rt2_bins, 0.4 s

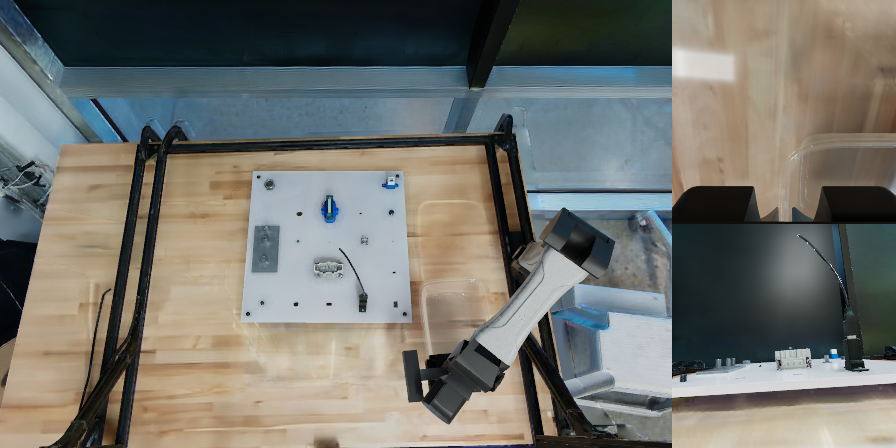R 171 232 57, 1 -1 -100, 6 -100 1, 9. Camera 430 315 1083, 0 -39 -92, -100 2 -1

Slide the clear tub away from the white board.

0 127 128 128 128 128 128 255
